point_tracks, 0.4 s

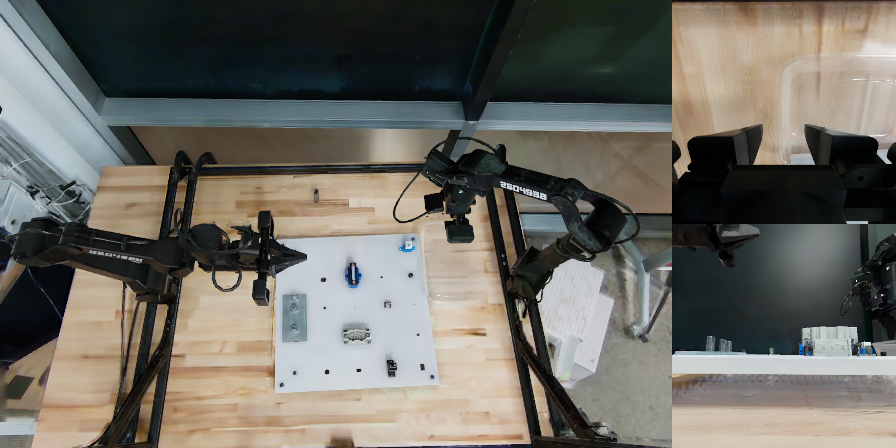R 296 -10 1075, 3 44 90, 0 90 -44, 45. Camera 1059, 0 -42 -91
0: (461.6, 197.4, 0.968)
1: (448.6, 209.2, 1.090)
2: (451.7, 231.6, 1.061)

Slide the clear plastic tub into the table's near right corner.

0: (460.2, 200.0, 0.978)
1: (447.2, 211.0, 1.100)
2: (450.4, 233.8, 1.071)
